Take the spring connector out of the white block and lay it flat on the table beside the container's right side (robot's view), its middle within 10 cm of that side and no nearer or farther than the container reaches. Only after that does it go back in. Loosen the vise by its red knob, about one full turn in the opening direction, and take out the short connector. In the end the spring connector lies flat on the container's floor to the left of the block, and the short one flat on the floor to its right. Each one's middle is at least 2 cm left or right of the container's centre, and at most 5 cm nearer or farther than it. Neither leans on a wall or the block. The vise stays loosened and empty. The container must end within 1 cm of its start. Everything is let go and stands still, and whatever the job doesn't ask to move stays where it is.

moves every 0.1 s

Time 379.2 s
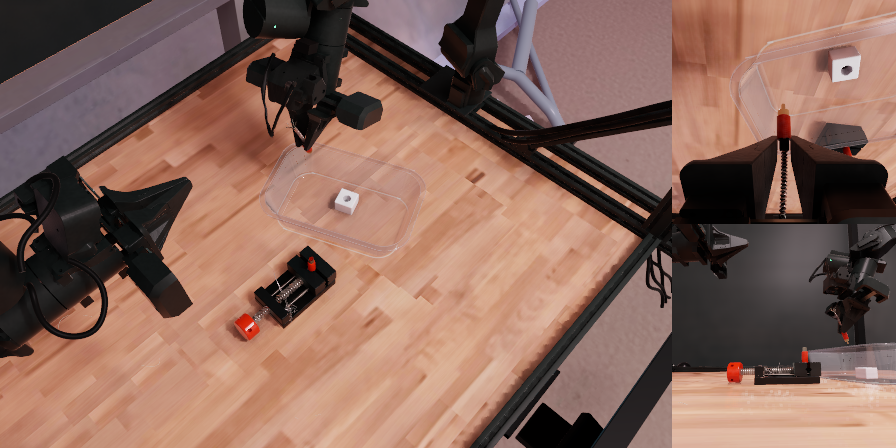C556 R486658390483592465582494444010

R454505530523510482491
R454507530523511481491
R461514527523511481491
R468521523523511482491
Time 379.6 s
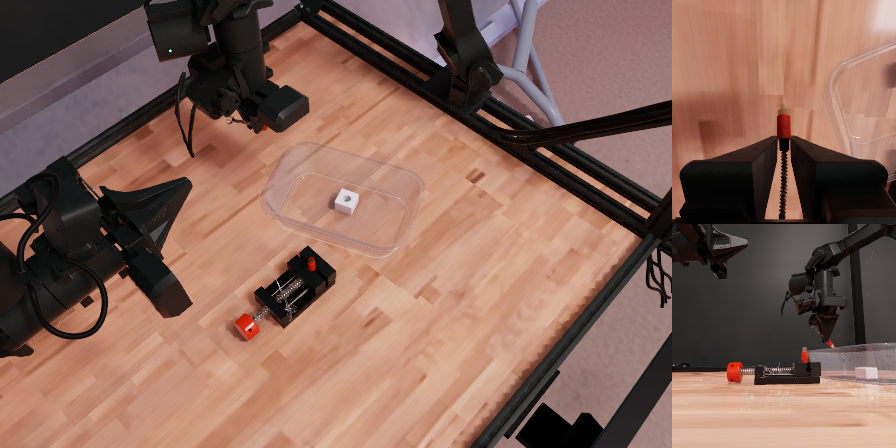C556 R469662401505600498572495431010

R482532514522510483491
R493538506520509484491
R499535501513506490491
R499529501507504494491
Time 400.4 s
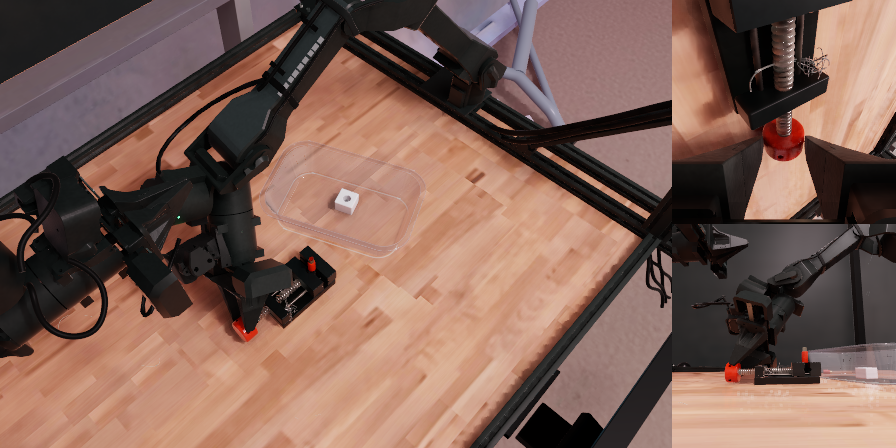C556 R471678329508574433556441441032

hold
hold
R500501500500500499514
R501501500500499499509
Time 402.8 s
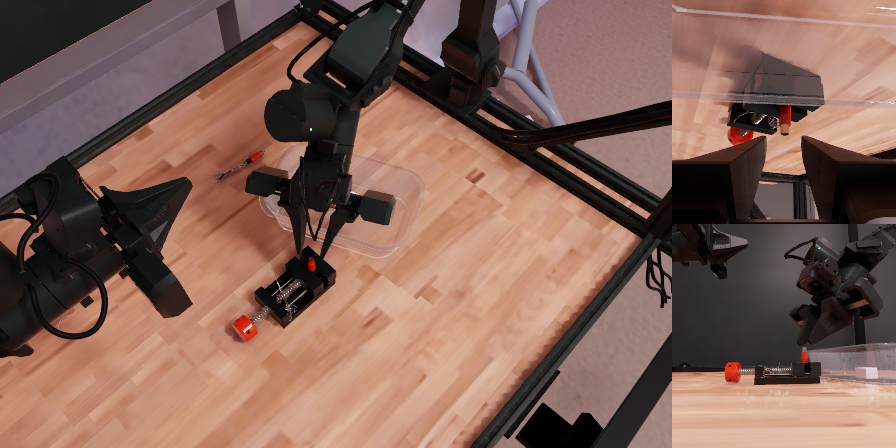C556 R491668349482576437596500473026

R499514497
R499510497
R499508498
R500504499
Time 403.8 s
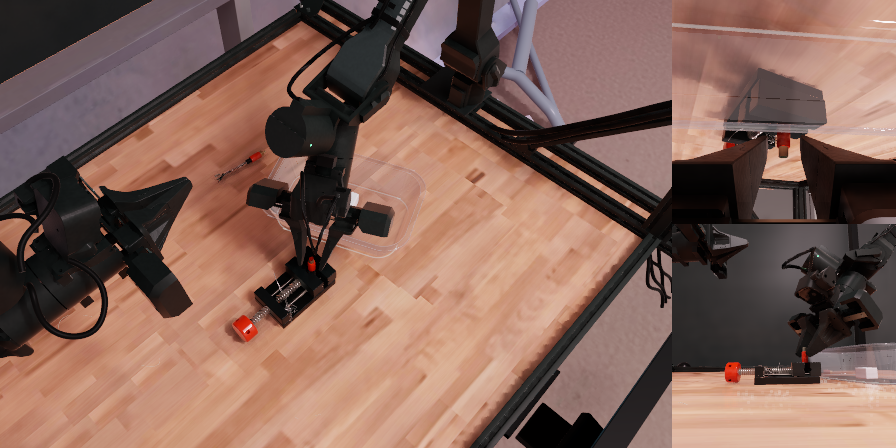C556 R491673348482576437596500473019

R499500500500500500476
R499500500500500500487
R500500500500500500492
R500499500500500500492
R500500500500500500492
R500492500
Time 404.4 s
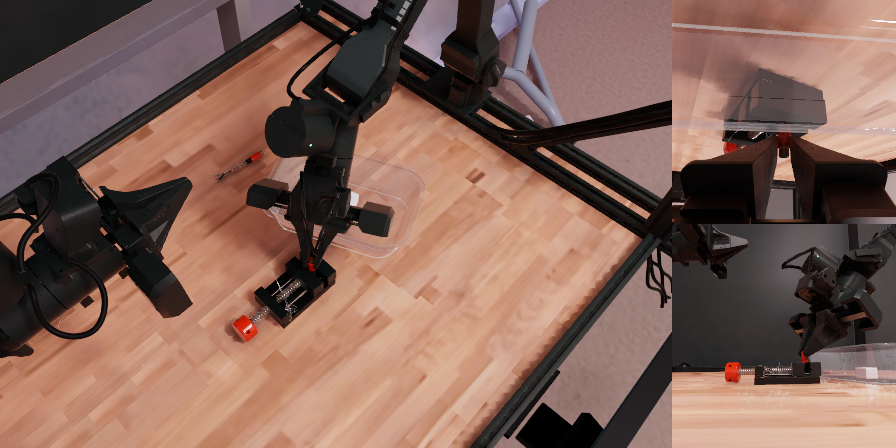C556 R491672348482576437596500473010

R500484500
R500476500
R500474501
R500473500
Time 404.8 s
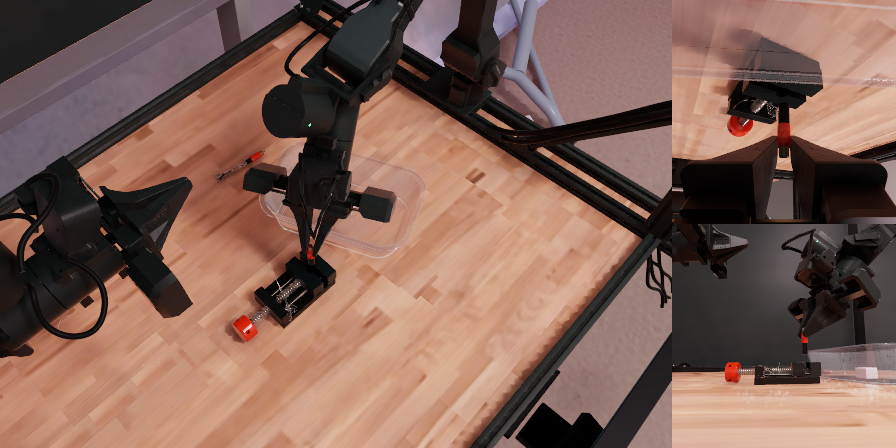C556 R491663348482576437596500473009

R500476500
R500487500
R500495500
hold
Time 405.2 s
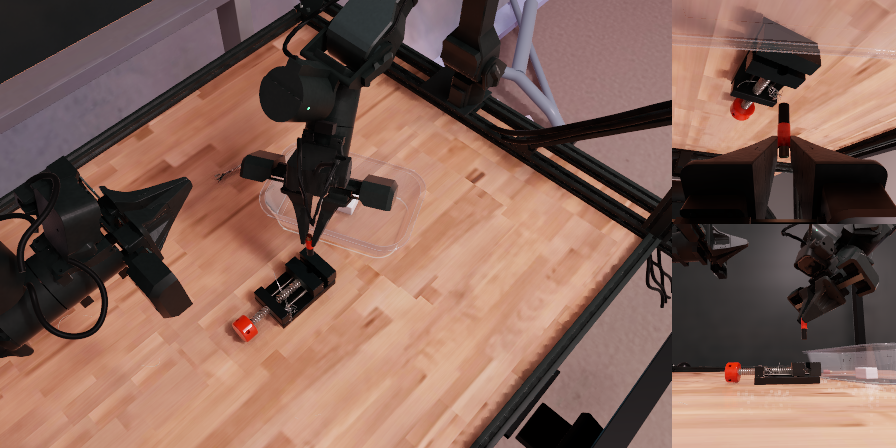C556 R491658348482576437596500473009

hold
R500498507505501498492
R500496515511501496492
R500496526520502494492
R500498536527502491492
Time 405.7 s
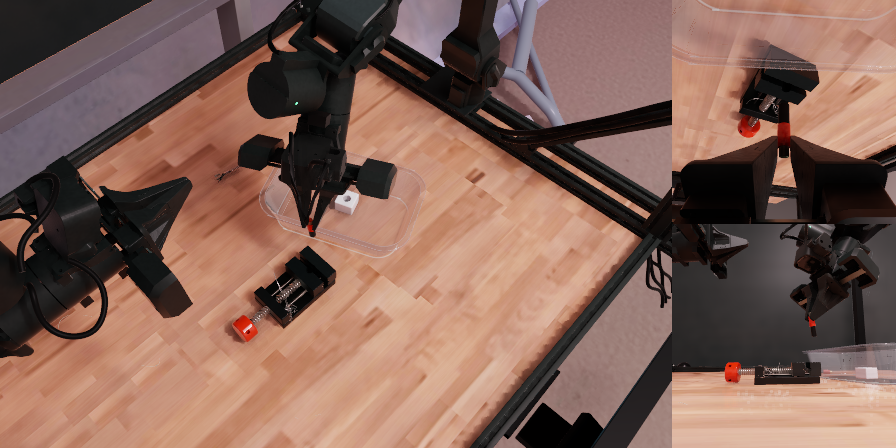C556 R491657356487588454596499471009

R500506542532503490492
R500511543533503489492
R501518541533502489492
R500520539532502489492
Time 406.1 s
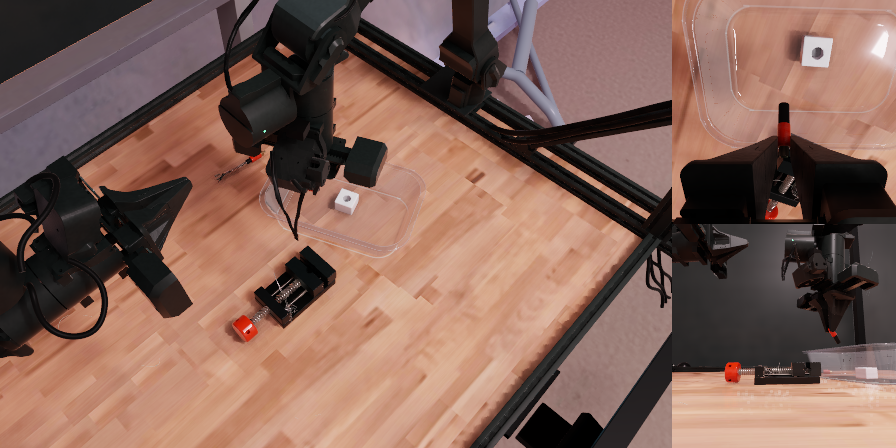C556 R491661373500600497594499467009

R500528529531503490492
R501534519530502490492
R501535509522502493492
R500532502513501495492
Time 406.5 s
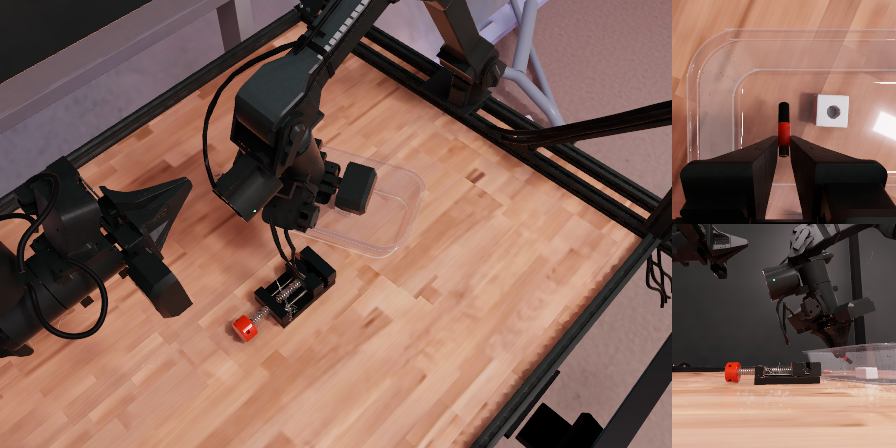C556 R491673380512594532594500465009

R500521500506501498492
R499513500
R500505500
R500502500
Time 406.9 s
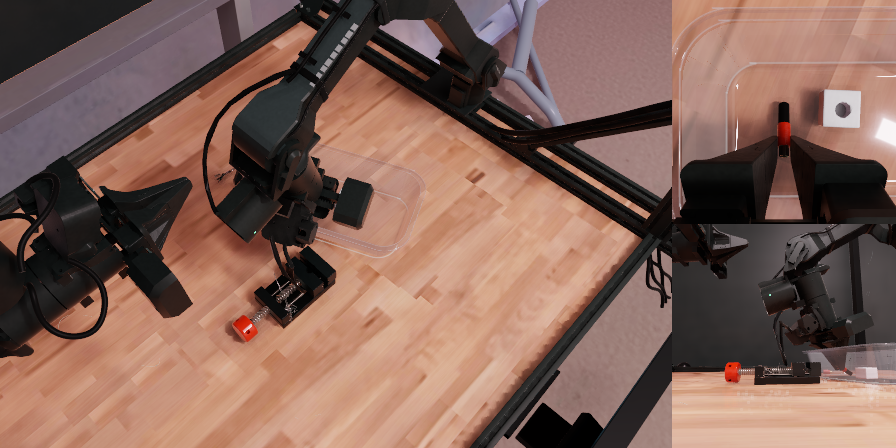C556 R491678380512593535593501464009

hold
hold
R500500500500500499516
R500500500500500500516
R500491500499501501513
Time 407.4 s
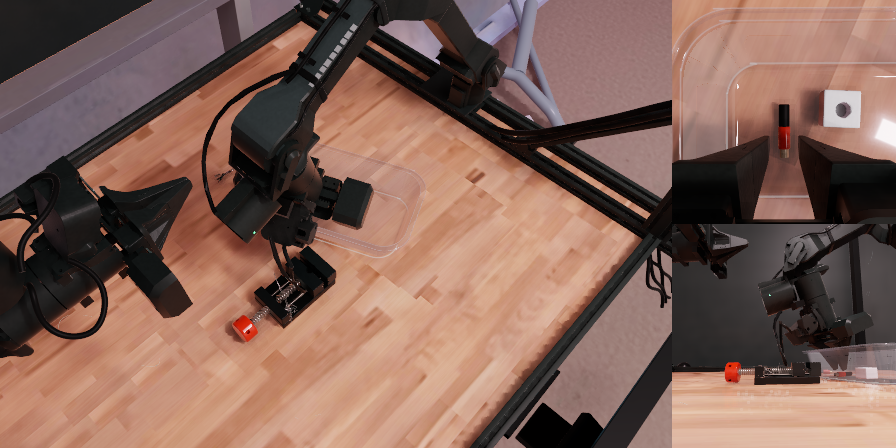C556 R491677380512593535593501464023

R501481500498502501500
R499467502492507505500
R497459504487512509500
R485471522483516512500
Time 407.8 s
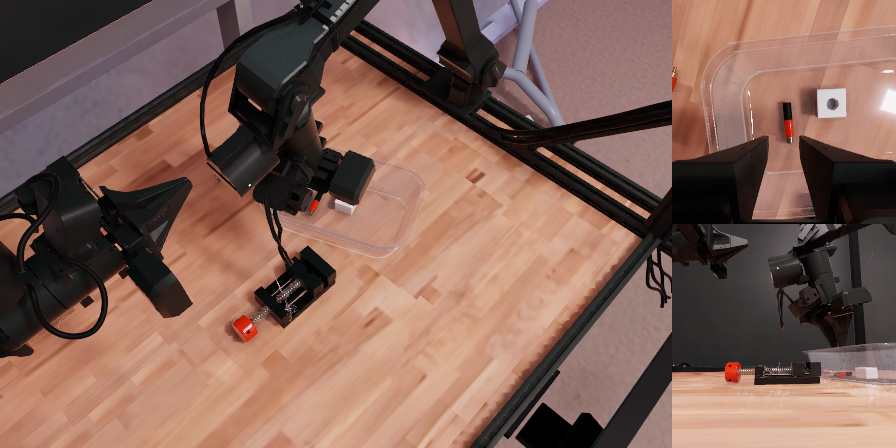C556 R490665382508597522588504453024

R474487538483516513500
R467500549483516513500
R467503549484515512500
R469504545485514511500
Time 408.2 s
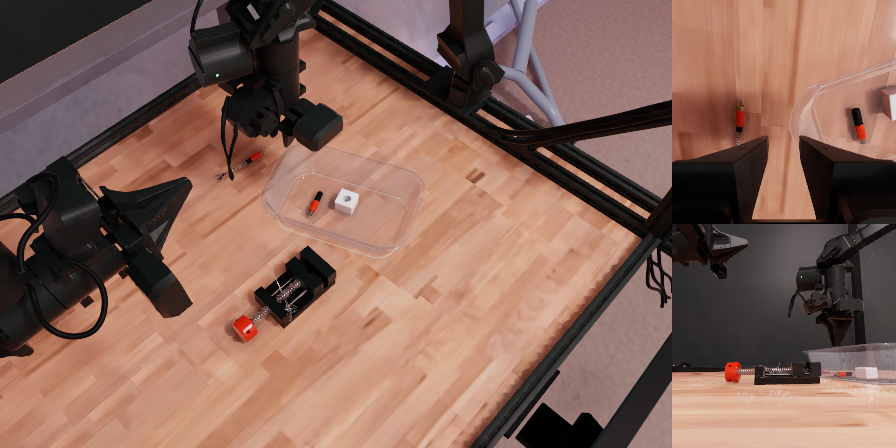C556 R478664401493600499574504433024

R470503543486513510500
R479502532490509507500
R486502522493506505500
R494501509497502503500
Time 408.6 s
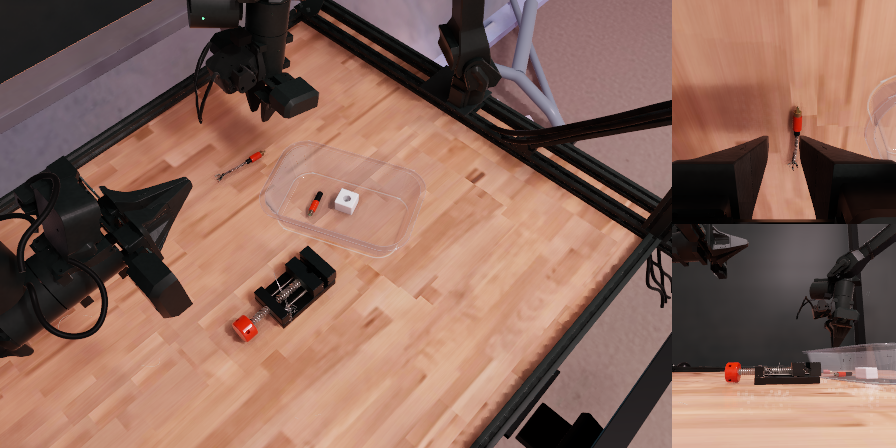C556 R470666412483598488565501424024

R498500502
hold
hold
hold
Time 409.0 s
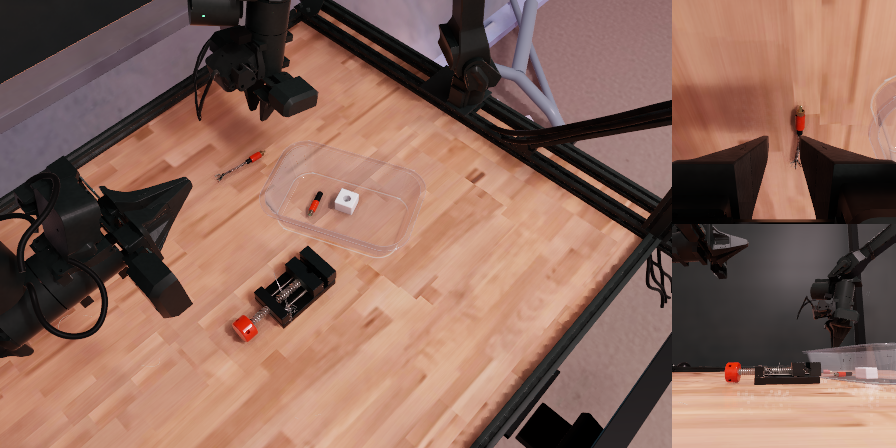C556 R470666412483598487565502424024

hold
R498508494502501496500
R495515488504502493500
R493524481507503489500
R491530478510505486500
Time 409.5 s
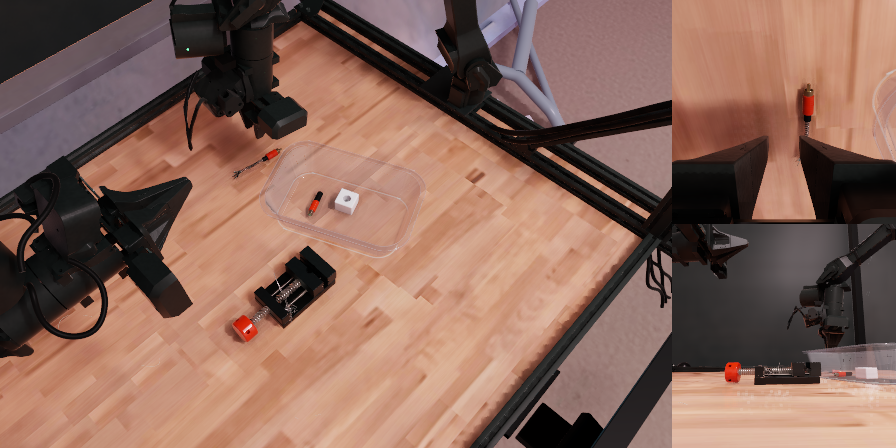C556 R468673407493600495563500423024

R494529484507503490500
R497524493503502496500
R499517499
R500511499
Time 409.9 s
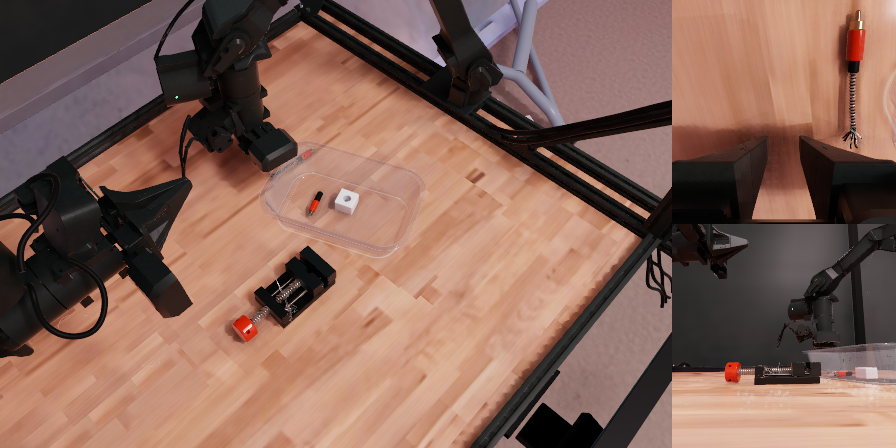C556 R467681404500600500561500421024

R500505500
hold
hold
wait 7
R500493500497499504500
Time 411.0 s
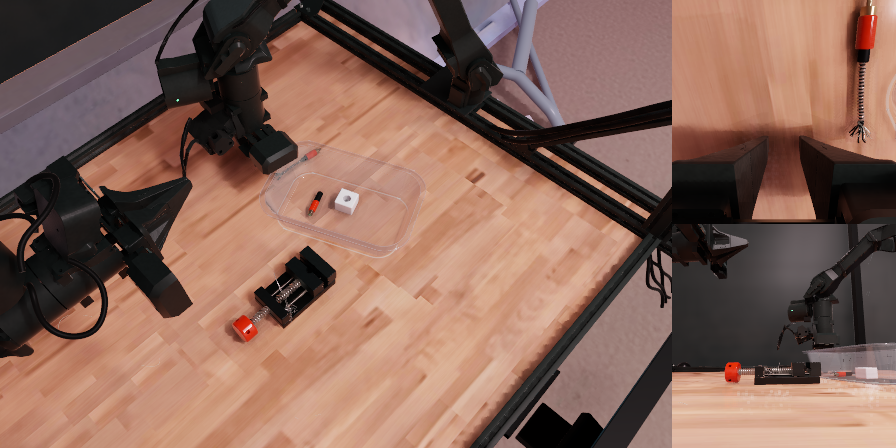C556 R467682404499600499561500421024

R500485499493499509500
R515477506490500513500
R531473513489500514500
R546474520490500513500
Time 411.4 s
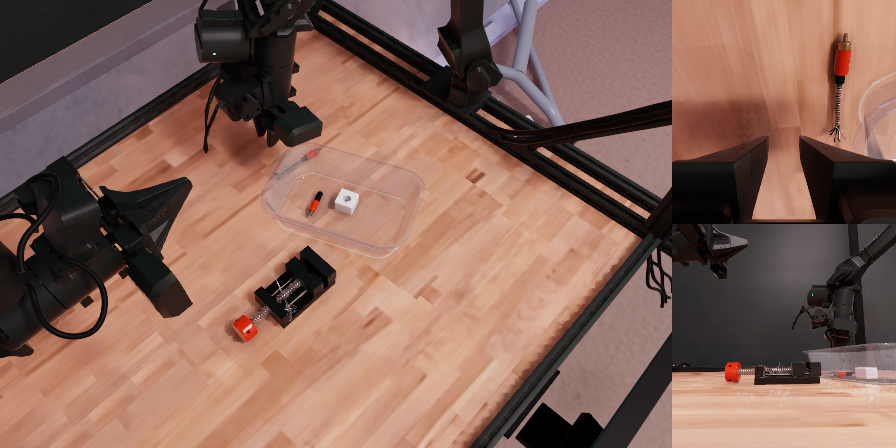C556 R475672407482597486561500421024

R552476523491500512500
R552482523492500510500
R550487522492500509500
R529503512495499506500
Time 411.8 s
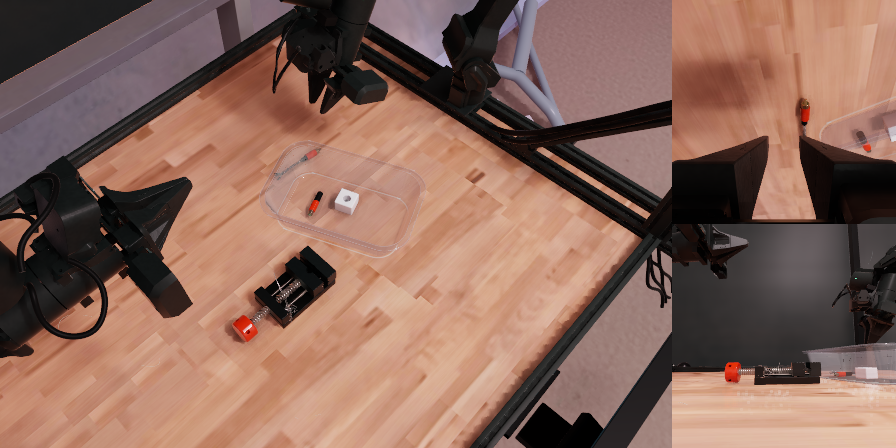C556 R494666416469592476561500421024

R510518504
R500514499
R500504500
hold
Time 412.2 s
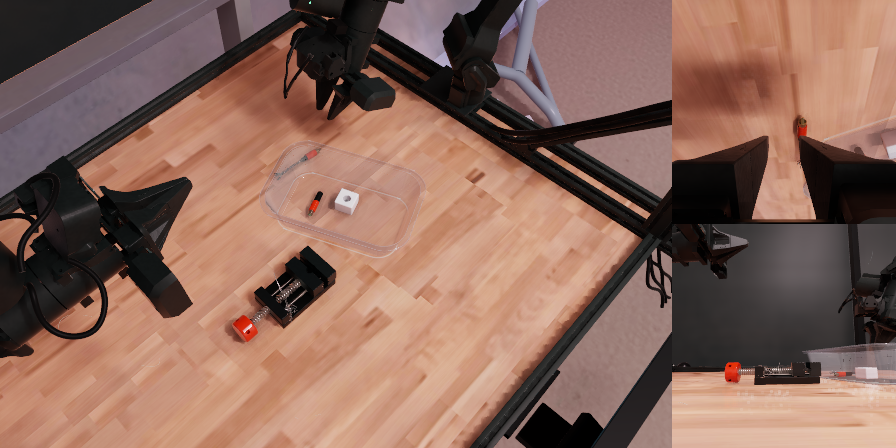C556 R495670416468591475562500421024

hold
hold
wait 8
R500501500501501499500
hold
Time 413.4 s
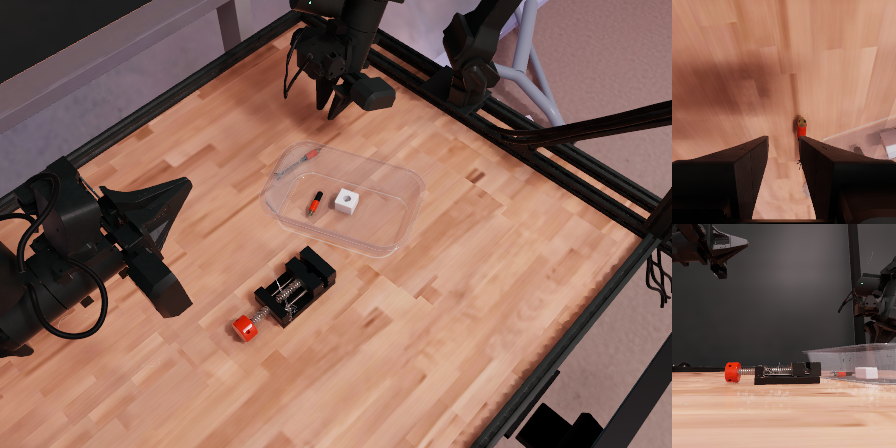C556 R495670416468592475562500421024

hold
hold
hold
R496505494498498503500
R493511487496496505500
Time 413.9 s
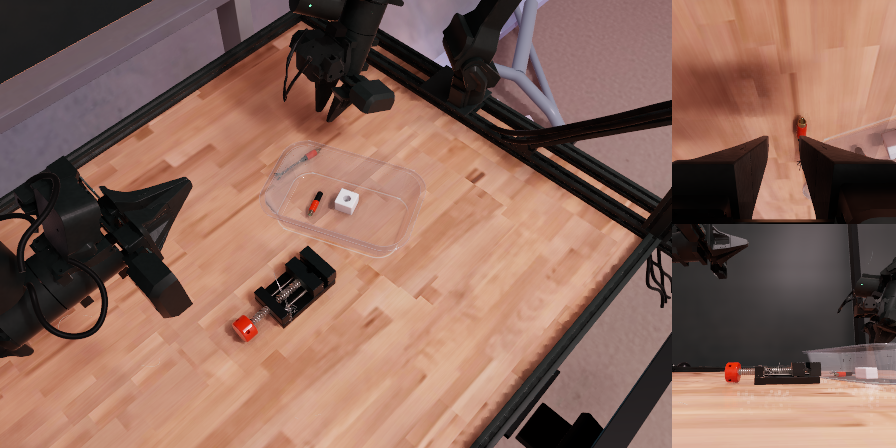C556 R494671415467591474562500422024

R490518481495495506500
R488522477494494507500
R491521482496496505500
R493517488498498502500
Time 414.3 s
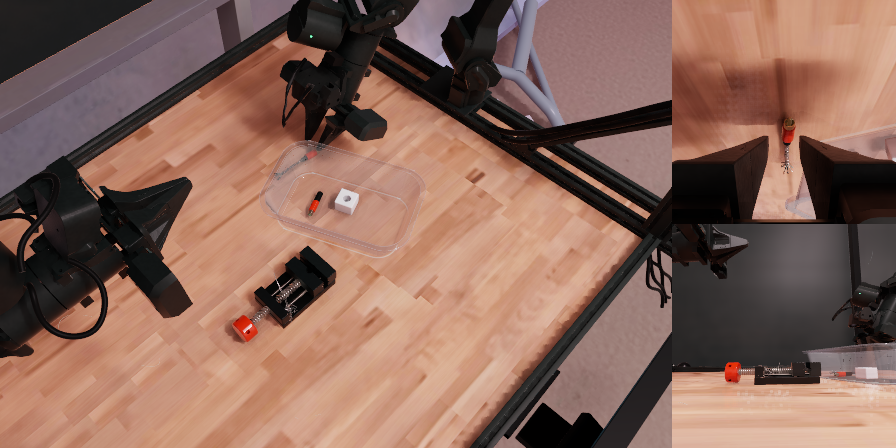C556 R490679407462586466567500426024

R495512493
R497509496
R499504499
hold
